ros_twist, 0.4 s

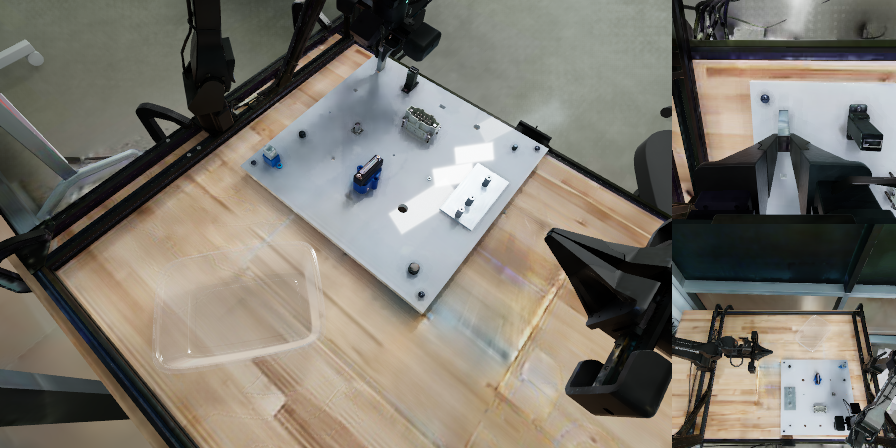R 154 295 73, -9 8 -99, 100 1 -9, 10. Camera 488 -208 536, -30 34 -89, 74 67 0

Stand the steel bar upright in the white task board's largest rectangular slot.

twist: {linear: {x: -0.008, y: 0.006, z: 0.001}, angular: {x: -0.15, y: -0.18, z: 0.01}}
gripper: {position: 0.000}
